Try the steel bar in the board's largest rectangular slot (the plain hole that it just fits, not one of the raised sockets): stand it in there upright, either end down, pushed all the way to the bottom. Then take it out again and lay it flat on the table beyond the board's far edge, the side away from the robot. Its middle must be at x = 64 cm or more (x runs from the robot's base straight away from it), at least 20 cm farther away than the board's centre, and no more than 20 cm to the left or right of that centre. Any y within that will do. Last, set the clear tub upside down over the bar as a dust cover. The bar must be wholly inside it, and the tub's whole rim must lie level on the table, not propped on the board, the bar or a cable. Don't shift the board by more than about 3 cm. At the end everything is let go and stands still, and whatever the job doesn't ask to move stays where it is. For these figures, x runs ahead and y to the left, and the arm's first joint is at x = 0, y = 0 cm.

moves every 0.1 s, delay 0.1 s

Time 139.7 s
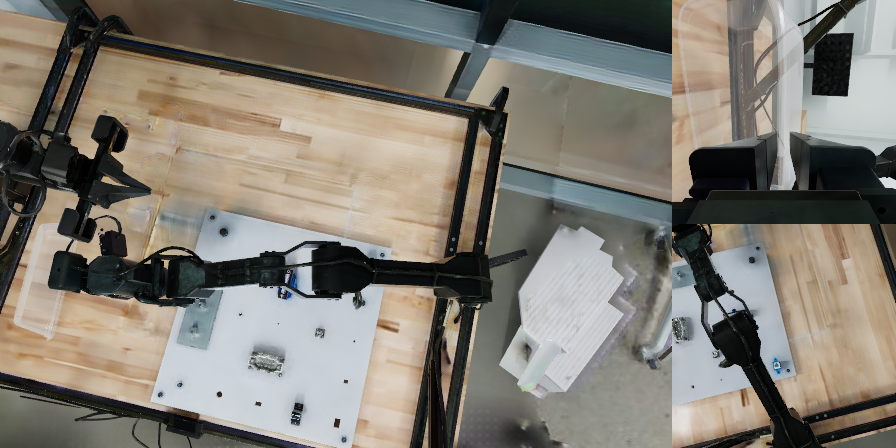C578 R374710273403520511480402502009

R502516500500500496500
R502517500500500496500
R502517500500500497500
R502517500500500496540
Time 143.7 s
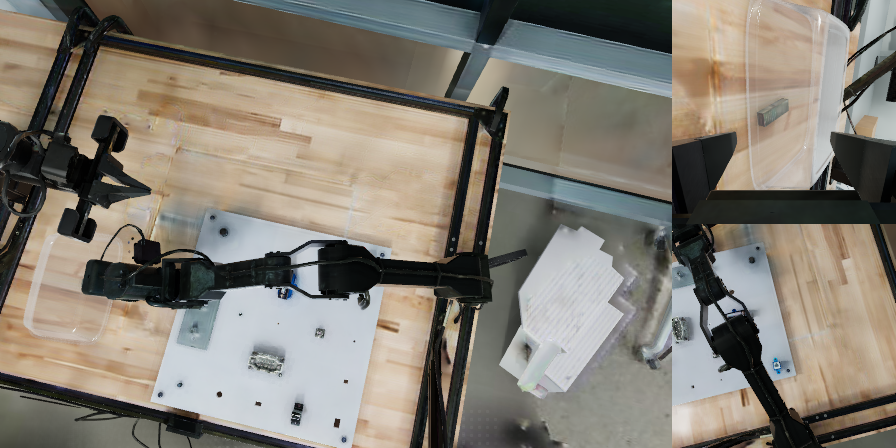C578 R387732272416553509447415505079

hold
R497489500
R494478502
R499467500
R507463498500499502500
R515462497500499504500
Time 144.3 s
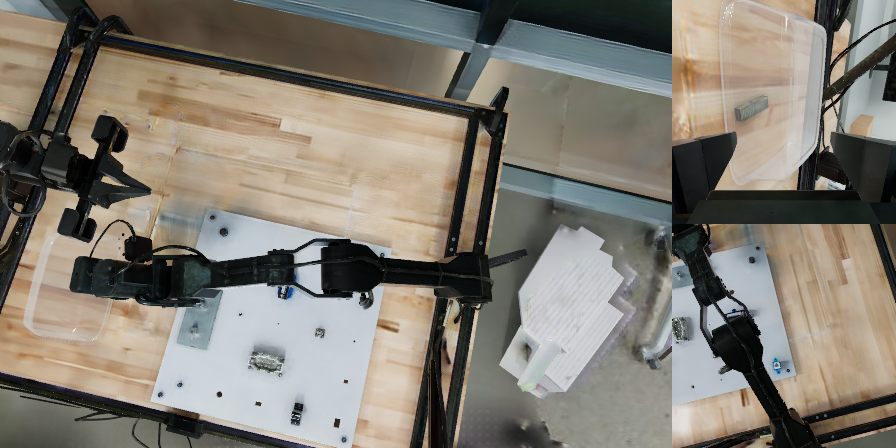C578 R386723272416553509448415505079

R521462498501500504500
R528474496501500504500
R531487495500500504500
R529494497500500503500
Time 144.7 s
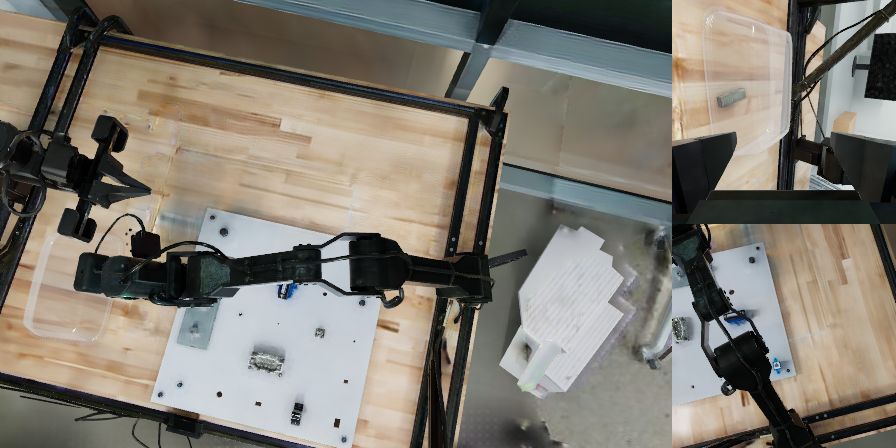C578 R395710271413548509453412505079

R517496498
R514496498501500502500
R515498498
R515499499
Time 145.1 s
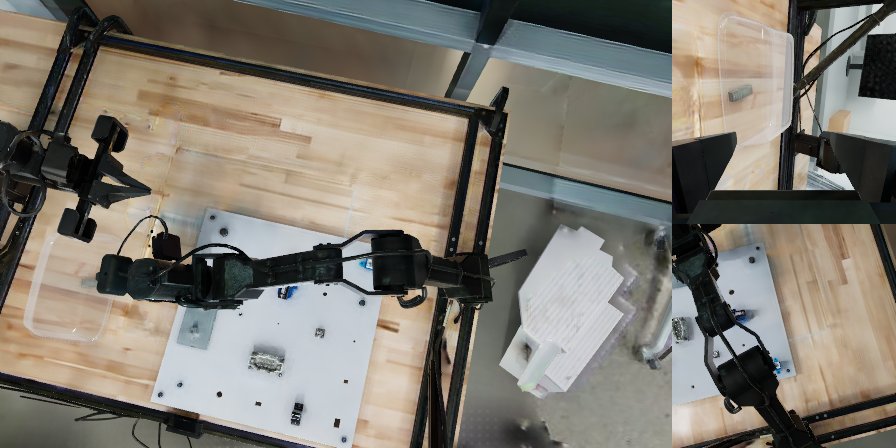C578 R403709270411545510455411505079

R512497499500500501500
R510497499
R508498499
R507499498
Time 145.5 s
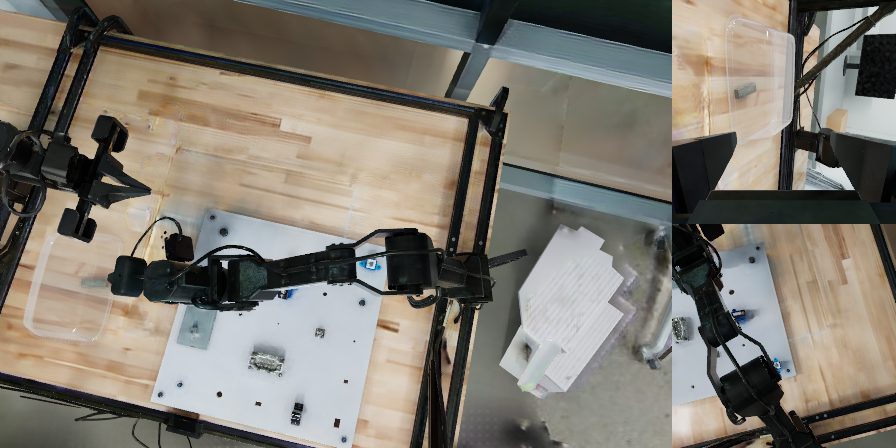C578 R408708269411544510456410504079

R506498499500500501500
R506499499
R506499500
R505499499500500501500
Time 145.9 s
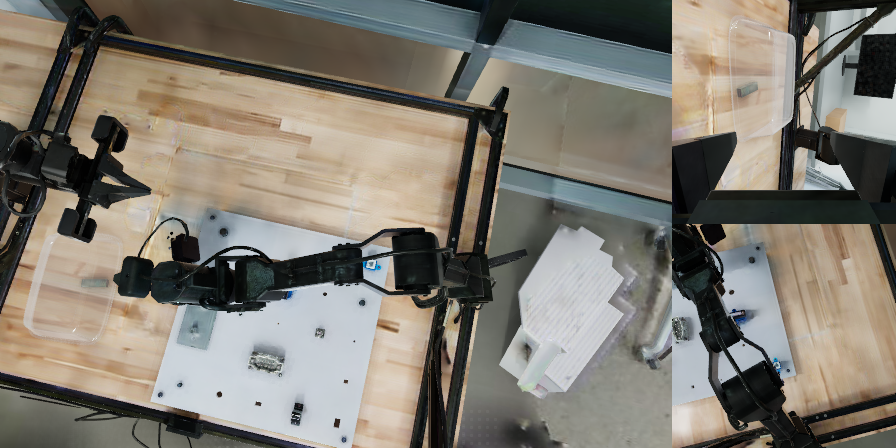C578 R410708269411544510457410504079

R502499499
hold
hold
hold
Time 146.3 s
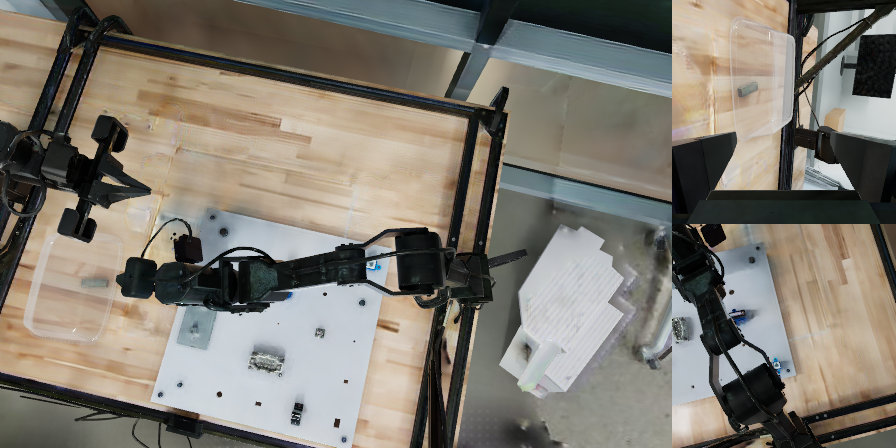C578 R411707269410543510457410504079

hold
hold
hold
hold
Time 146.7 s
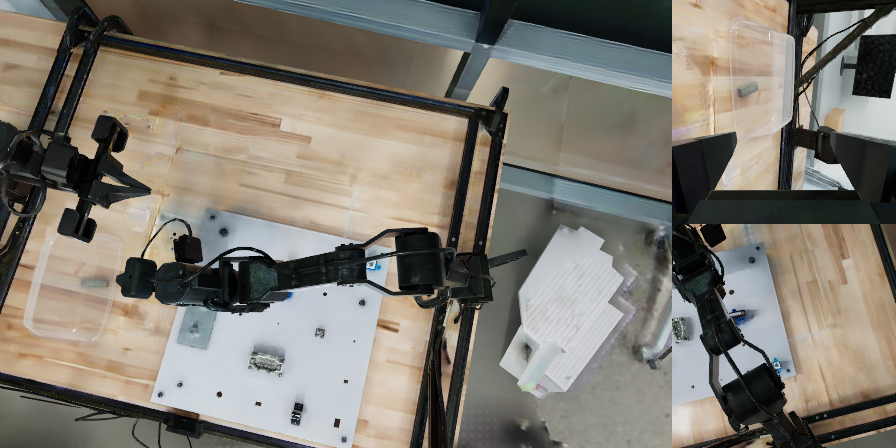C578 R411707269410543510457410504079

hold
hold
hold
hold
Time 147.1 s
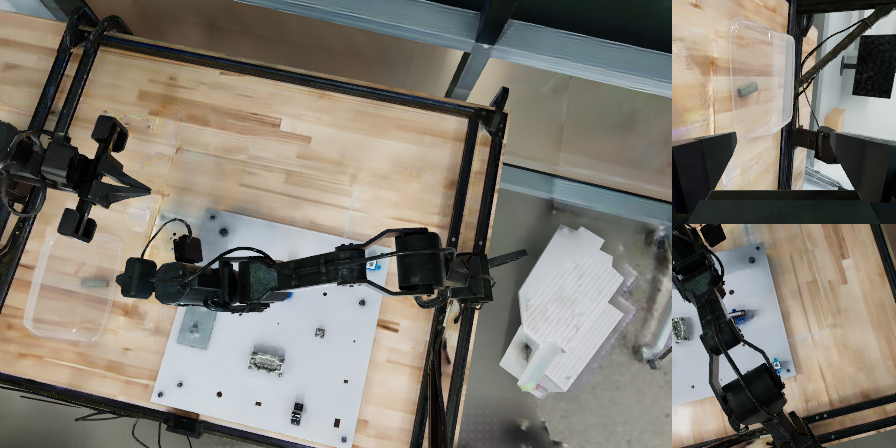C578 R411707269410543510457410504079

hold
hold
hold
hold
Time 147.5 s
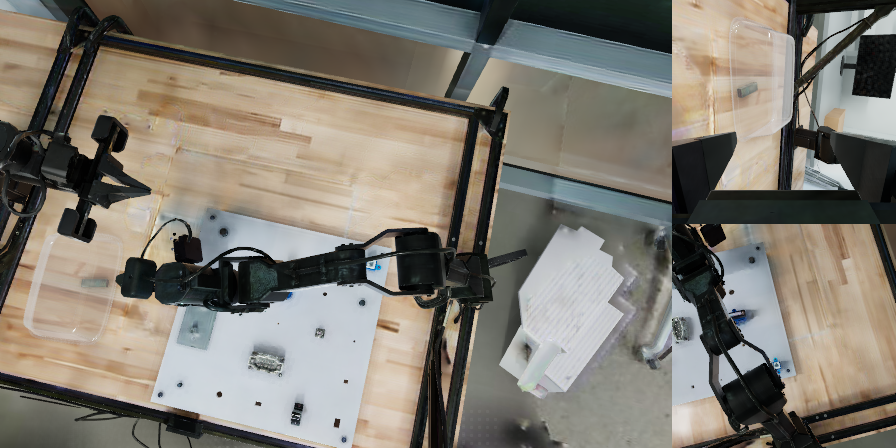C578 R411707269410543510457410504079

done
